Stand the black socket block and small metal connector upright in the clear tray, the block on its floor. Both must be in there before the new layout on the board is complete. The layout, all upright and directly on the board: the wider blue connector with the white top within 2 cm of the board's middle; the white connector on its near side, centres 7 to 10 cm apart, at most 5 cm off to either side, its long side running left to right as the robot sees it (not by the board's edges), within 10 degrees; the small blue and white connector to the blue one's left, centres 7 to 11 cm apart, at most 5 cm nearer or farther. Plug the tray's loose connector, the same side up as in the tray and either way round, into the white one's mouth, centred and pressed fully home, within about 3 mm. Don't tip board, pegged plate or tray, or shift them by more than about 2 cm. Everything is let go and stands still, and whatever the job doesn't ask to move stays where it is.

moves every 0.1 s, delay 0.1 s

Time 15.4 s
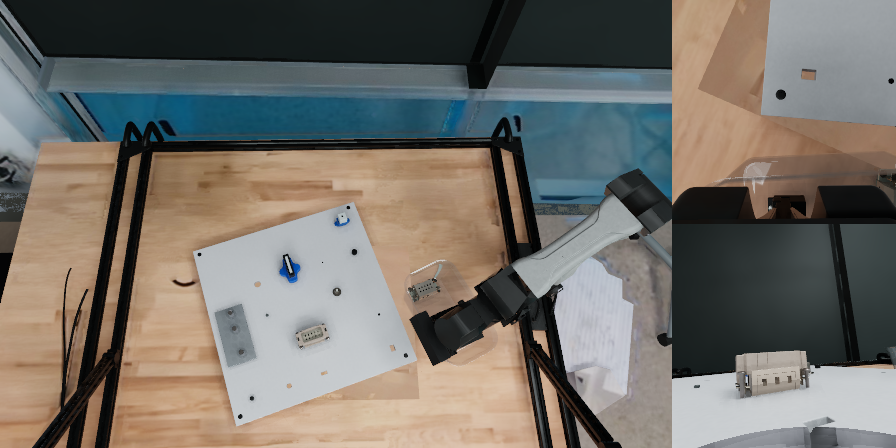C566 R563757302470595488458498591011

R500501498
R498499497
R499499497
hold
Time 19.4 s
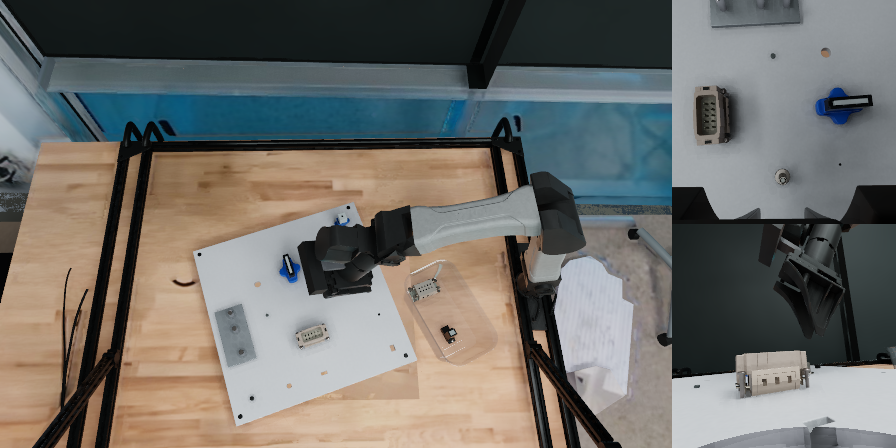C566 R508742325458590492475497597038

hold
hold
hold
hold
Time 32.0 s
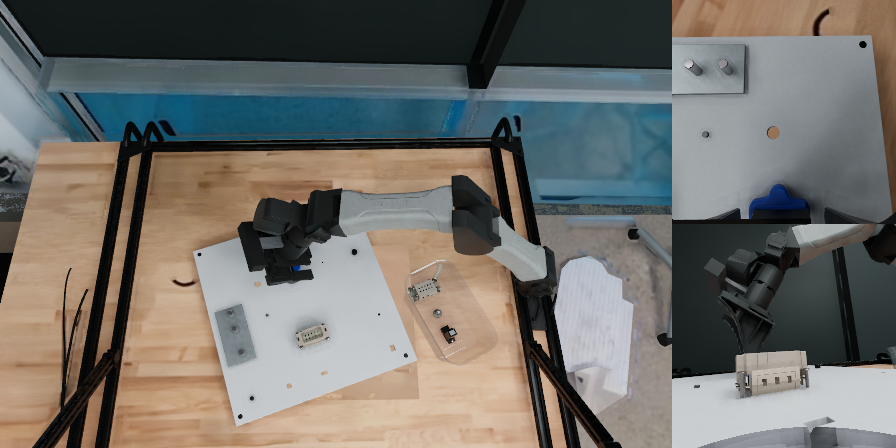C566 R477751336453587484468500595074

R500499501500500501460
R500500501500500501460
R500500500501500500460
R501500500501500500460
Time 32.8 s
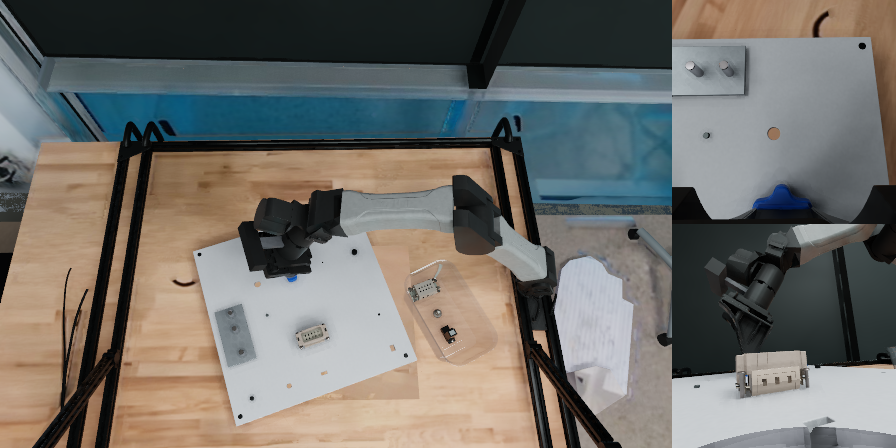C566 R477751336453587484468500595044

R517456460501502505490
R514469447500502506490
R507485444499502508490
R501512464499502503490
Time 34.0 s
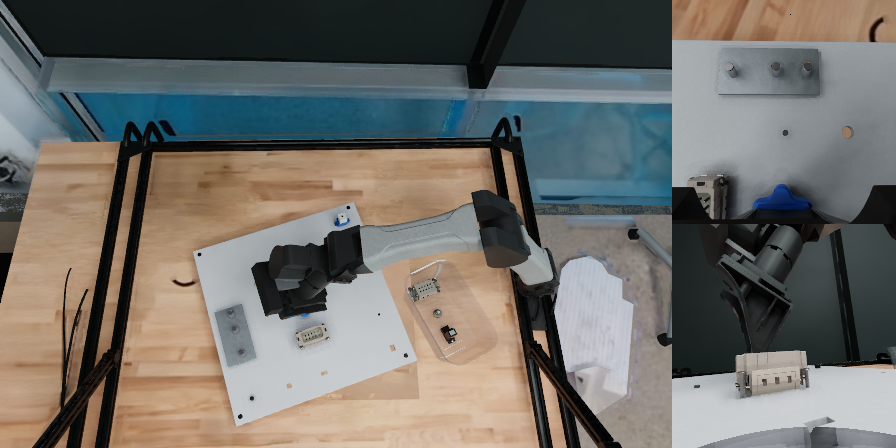C566 R484749317452586484466499594044

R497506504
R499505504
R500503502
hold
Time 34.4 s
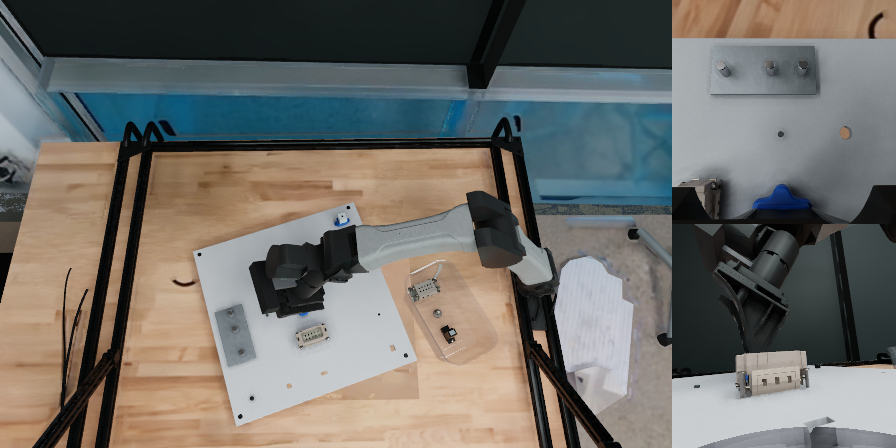C566 R483751318453587484467499594044

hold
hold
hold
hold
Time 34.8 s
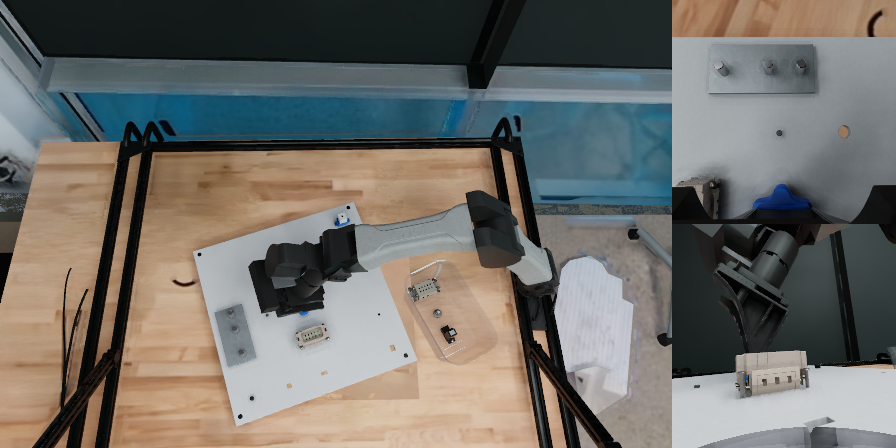C566 R483751318454587485467499595044

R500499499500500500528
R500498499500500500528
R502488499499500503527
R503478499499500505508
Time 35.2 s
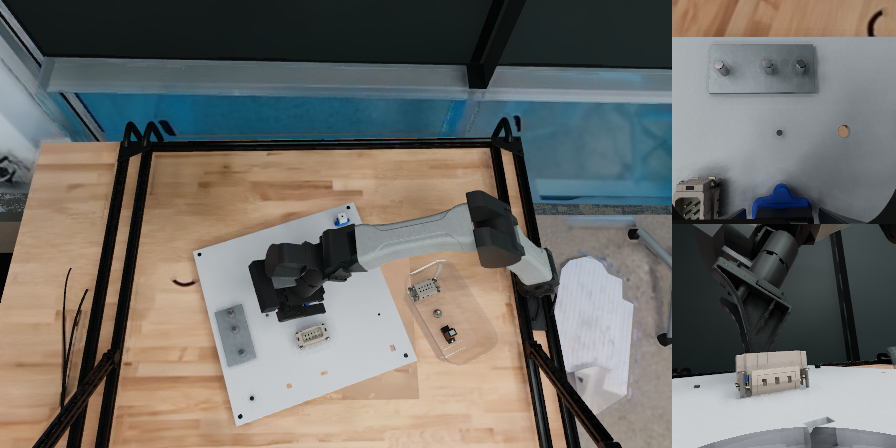C566 R483751318454587485467499595069

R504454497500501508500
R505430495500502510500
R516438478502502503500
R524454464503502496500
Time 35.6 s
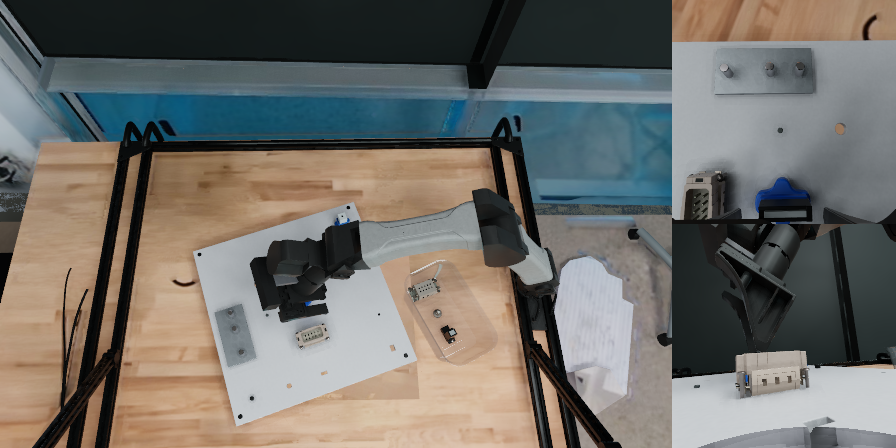C566 R484745318452587485469499595072

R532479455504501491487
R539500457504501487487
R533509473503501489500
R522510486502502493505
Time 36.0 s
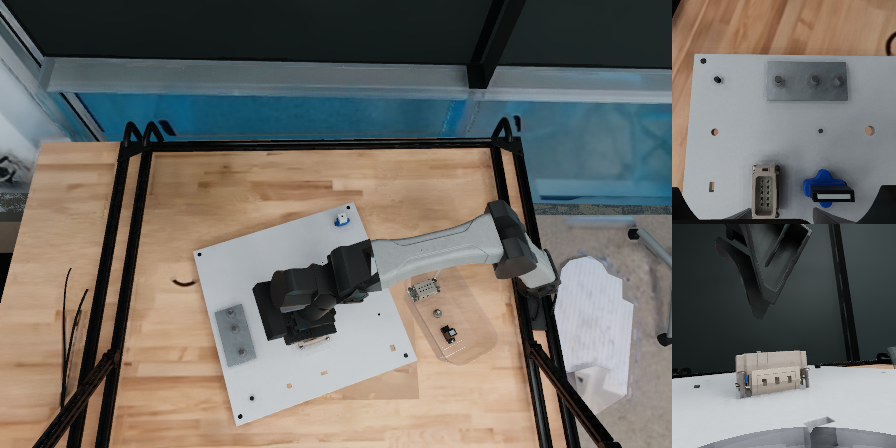C566 R490737303457589485466499594057

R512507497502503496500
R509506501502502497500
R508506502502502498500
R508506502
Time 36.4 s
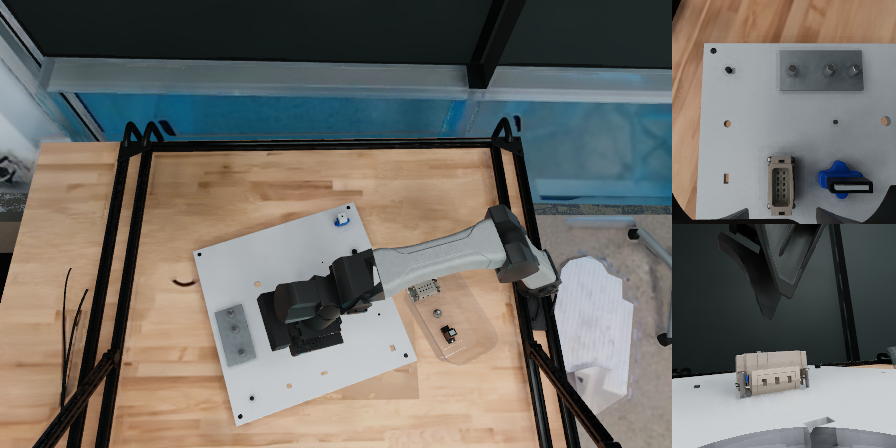C566 R493737301459590486467500594059

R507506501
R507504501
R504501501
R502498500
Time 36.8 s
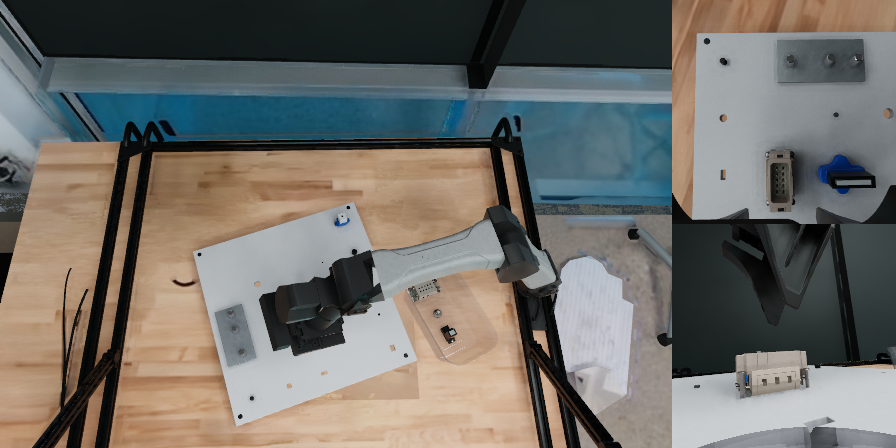C566 R494740302462592488468499595059

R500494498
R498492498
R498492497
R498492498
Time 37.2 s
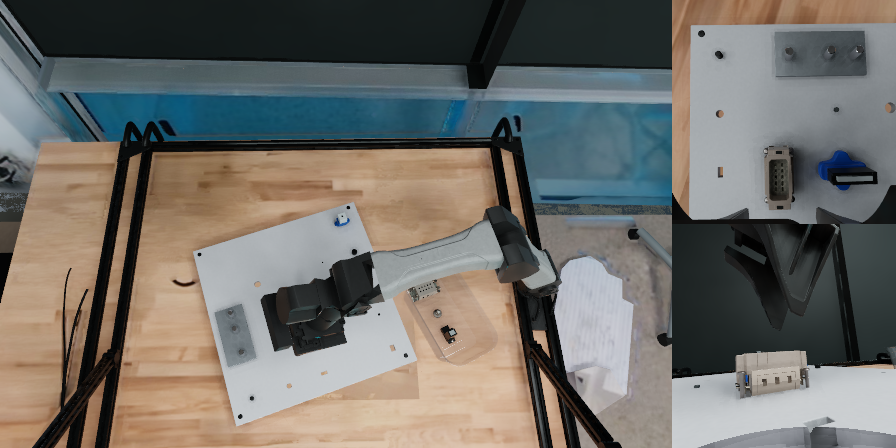C566 R495741302463592489469499595059

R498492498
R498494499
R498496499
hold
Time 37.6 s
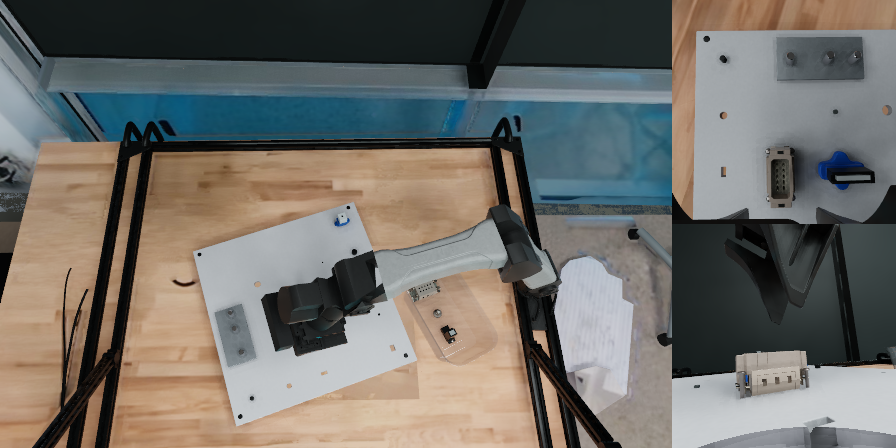C566 R495739301461591488468499595059

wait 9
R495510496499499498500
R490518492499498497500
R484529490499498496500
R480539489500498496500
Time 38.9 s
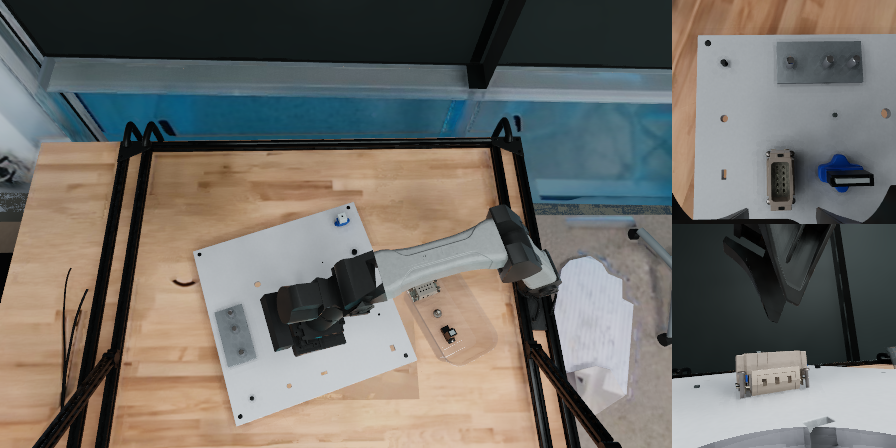C566 R494738301460591488468499595059

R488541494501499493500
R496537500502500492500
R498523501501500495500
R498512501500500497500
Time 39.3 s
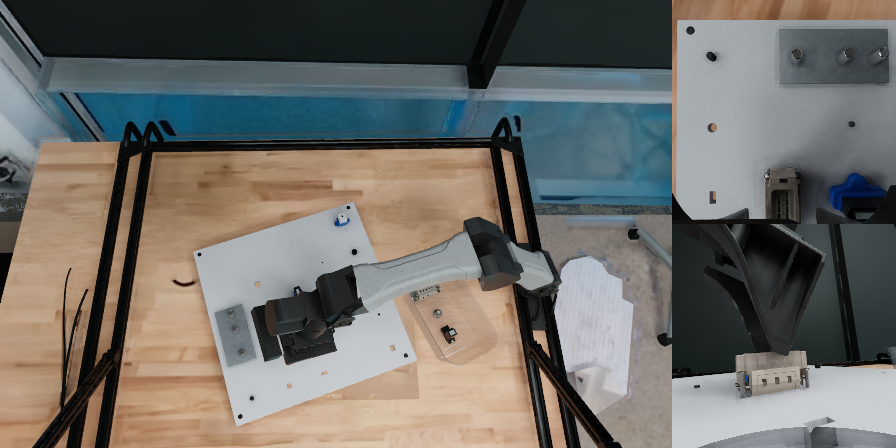C566 R491749300466593489468499595059

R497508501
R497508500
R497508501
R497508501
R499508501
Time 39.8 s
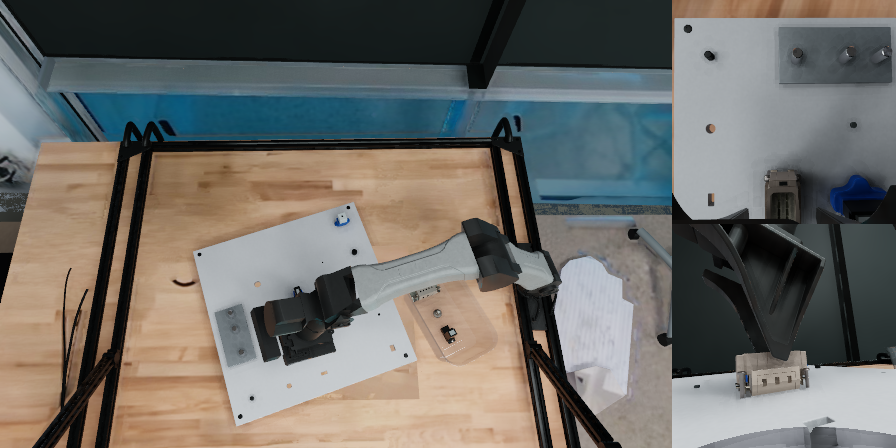C566 R491750299466593489468499595059

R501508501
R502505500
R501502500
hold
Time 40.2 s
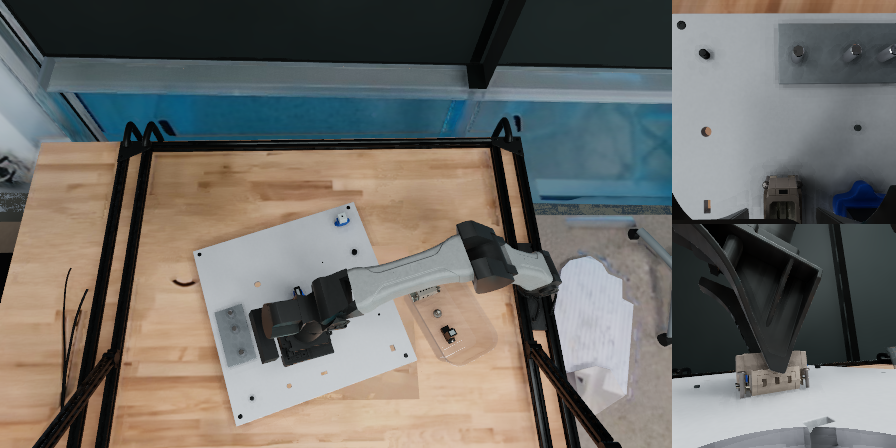C566 R490752299467594490468499595059

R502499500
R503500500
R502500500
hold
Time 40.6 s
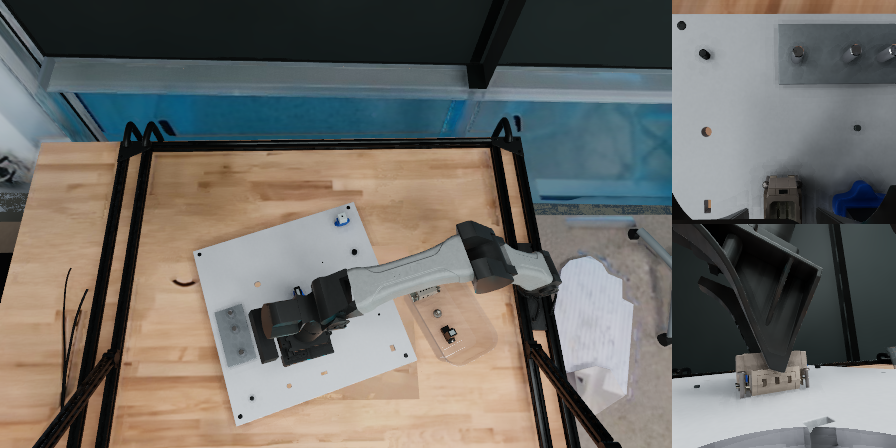C566 R490752299467594490468499595059

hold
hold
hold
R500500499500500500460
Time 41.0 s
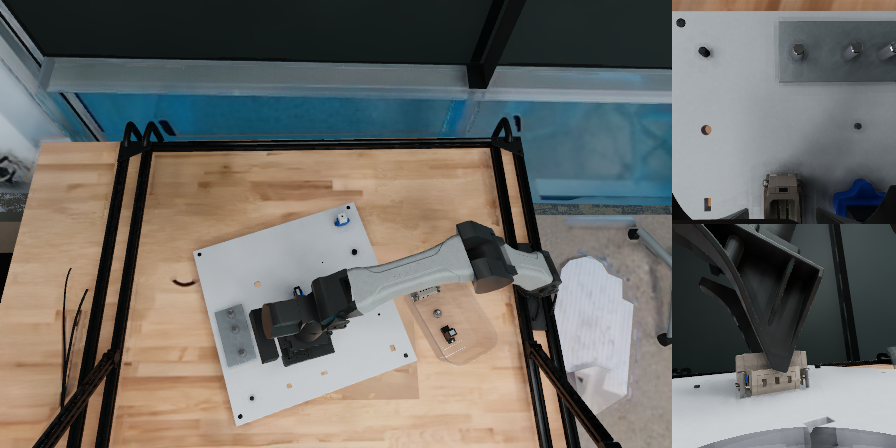C566 R491752299468594490468499595059

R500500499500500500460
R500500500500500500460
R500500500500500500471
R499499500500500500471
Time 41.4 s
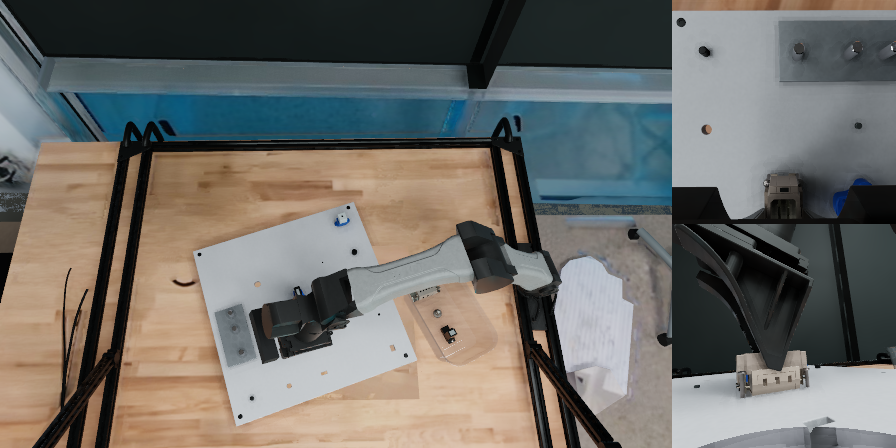C566 R491752299468594490468499595030

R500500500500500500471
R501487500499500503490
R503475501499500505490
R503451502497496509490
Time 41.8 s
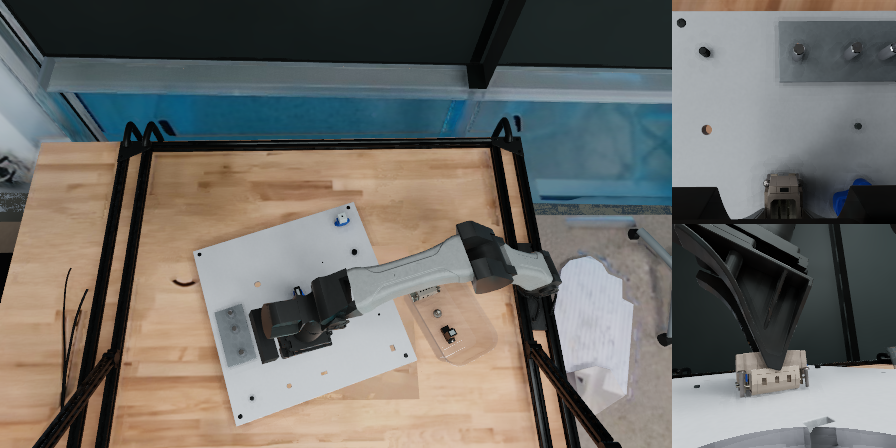C566 R491752299468594490468499595030

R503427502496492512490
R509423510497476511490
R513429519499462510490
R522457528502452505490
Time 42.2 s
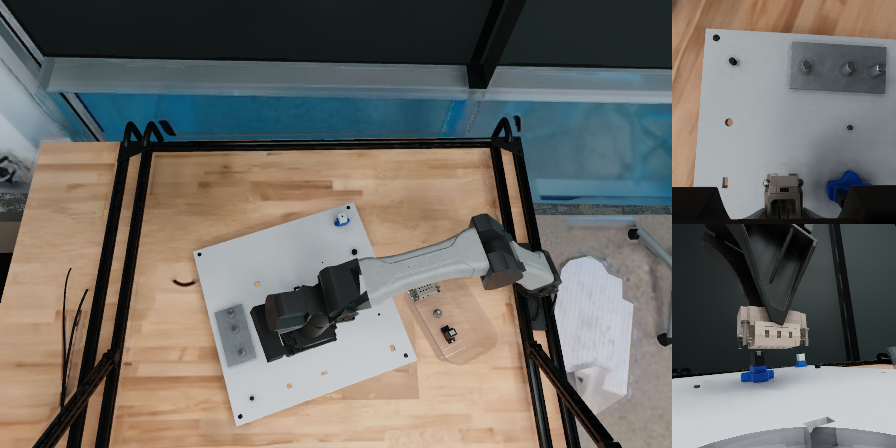C566 R492740299465592483457500590030

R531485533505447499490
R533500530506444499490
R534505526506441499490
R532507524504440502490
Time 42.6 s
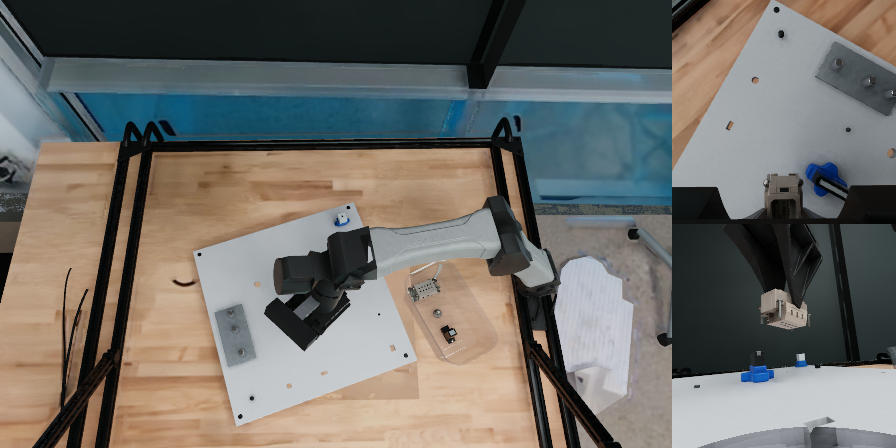C566 R497736309477593472421499561030

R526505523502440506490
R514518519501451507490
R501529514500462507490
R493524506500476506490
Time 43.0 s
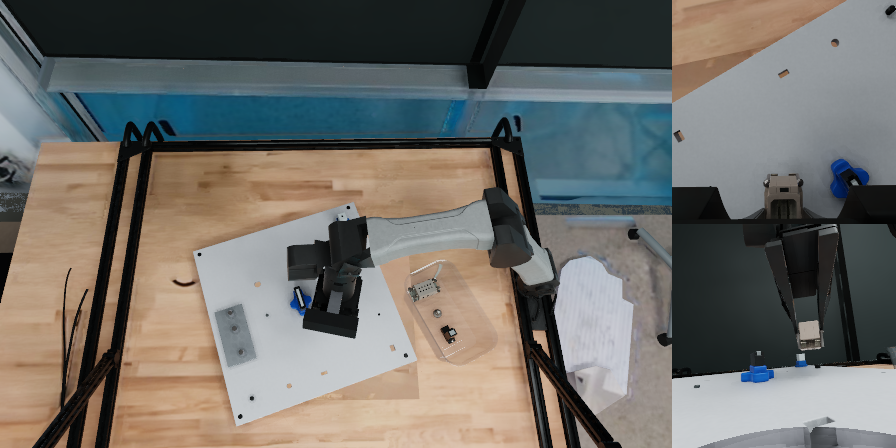C566 R505744315495594466401501515030

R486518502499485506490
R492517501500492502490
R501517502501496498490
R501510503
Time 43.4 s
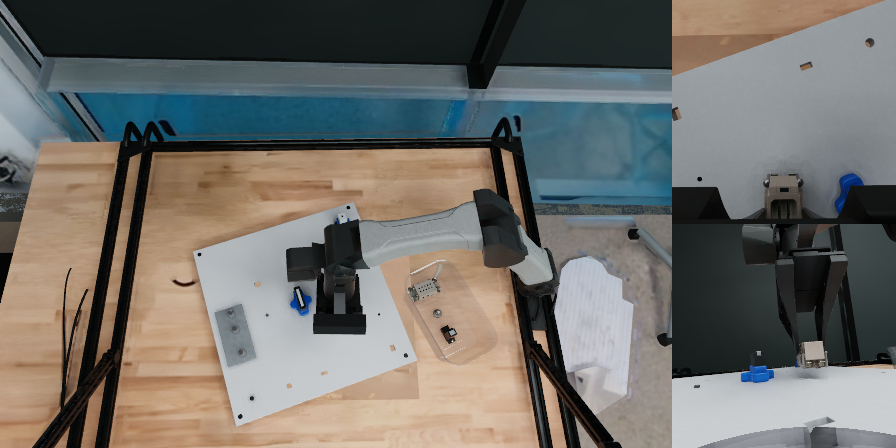C566 R505750316500594465400500500030

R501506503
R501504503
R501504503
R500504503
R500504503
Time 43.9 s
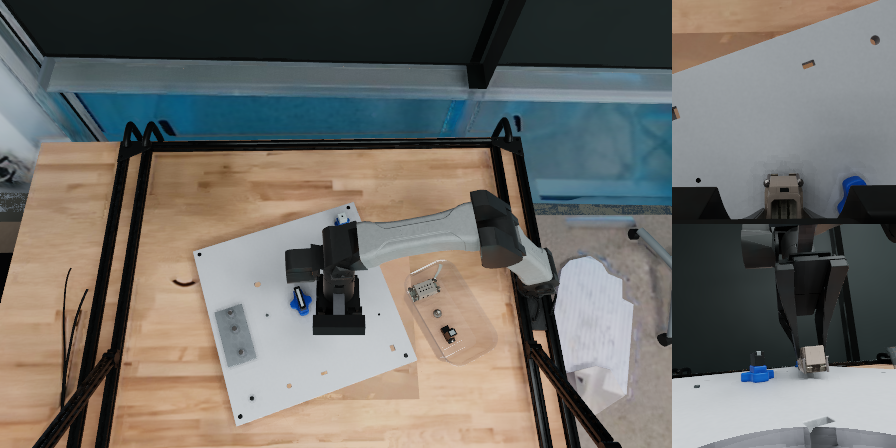C566 R505751316501594466400501500030

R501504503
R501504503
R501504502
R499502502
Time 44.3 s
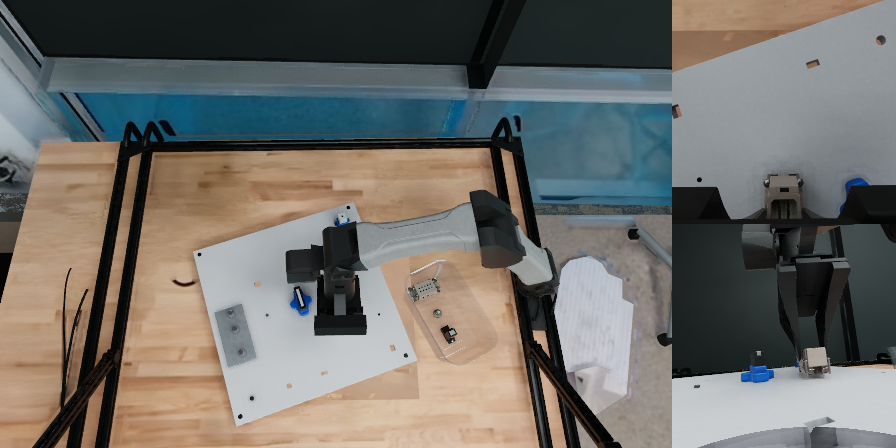C566 R505751316502594466400502499030

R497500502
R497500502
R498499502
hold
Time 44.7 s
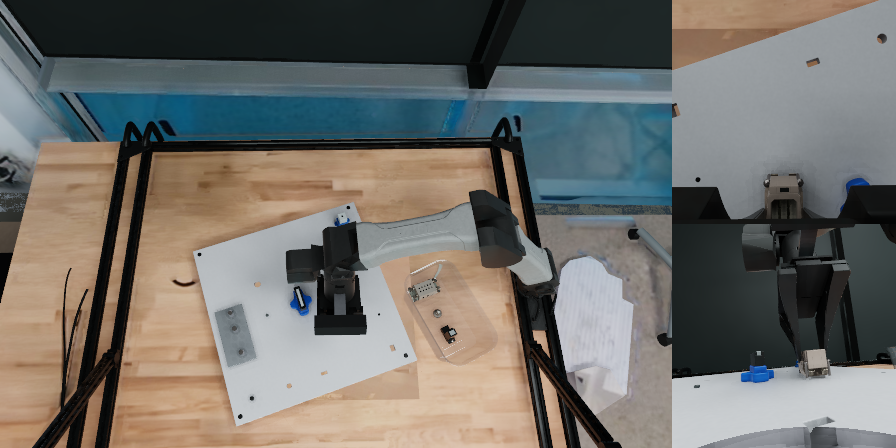C566 R505752316502594466400501499030

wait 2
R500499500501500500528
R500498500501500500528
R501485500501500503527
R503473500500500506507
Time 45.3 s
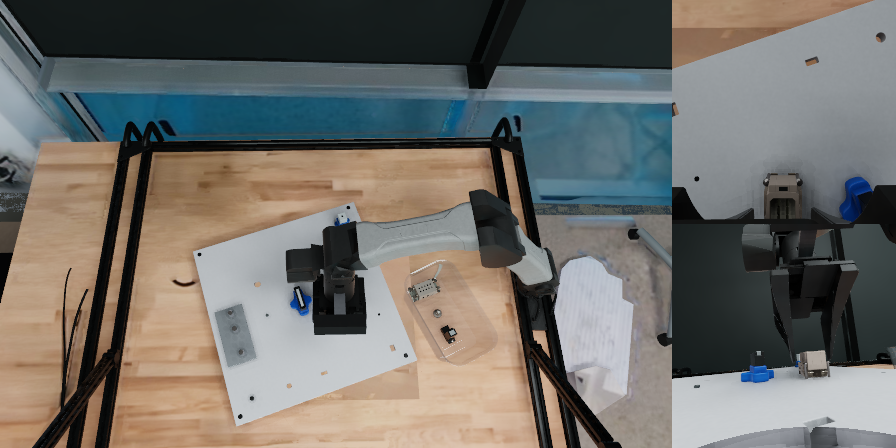C566 R505752317501594466400501499050

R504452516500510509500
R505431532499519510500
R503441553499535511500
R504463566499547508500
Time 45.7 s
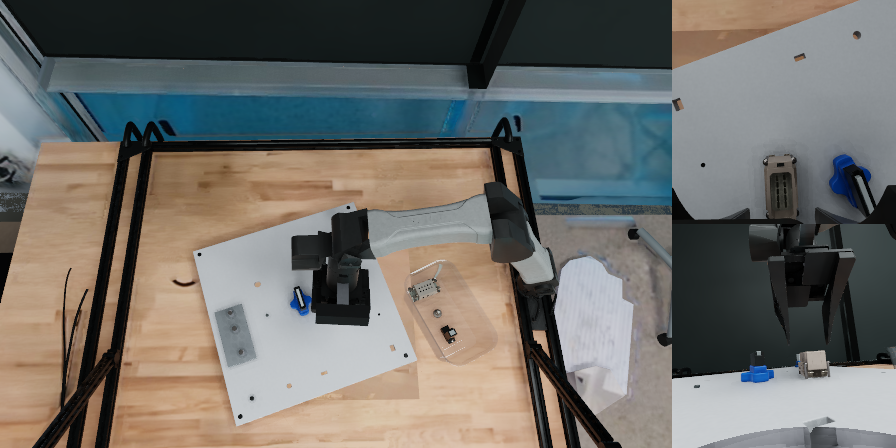C566 R505743322492594466400495508057

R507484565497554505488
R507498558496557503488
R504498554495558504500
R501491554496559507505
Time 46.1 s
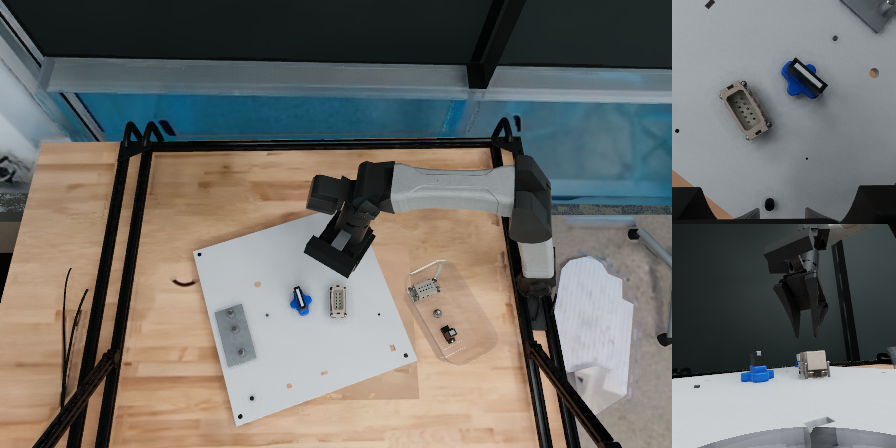C566 R508740344475593475418493556043

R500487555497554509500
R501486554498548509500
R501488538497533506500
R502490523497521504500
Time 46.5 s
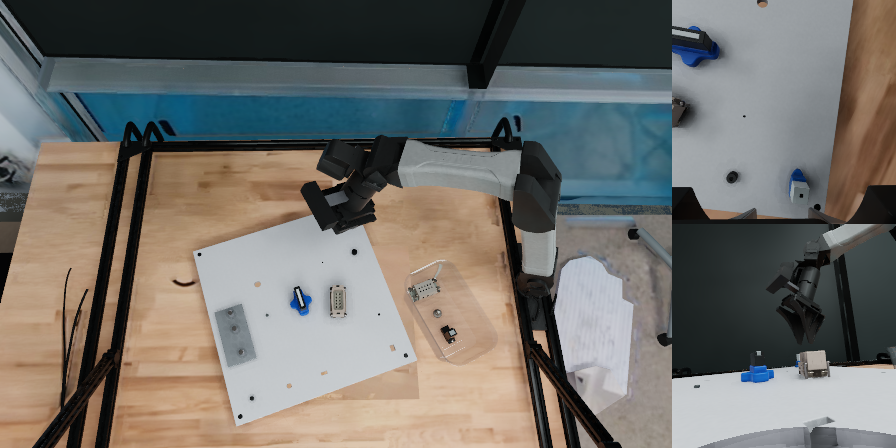C566 R510742363463592489457493590045

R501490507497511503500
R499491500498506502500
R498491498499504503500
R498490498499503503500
